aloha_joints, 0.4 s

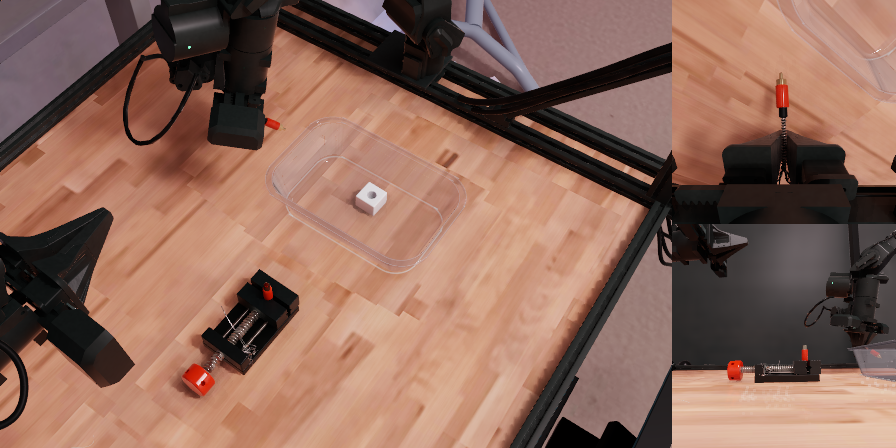R joints -23 87 51 -43 5 31, 257 -124 51, 14 -16 -98, 82 58 2, 0. Camera 690 336 740, -46 -32 -83, -57 82 0
[-0.398, 1.514, 0.894, -0.753, 0.089, 0.550, 0.00]

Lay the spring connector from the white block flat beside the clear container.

[-0.398, 1.645, 0.872, -0.666, 0.098, 0.647, 0.00]
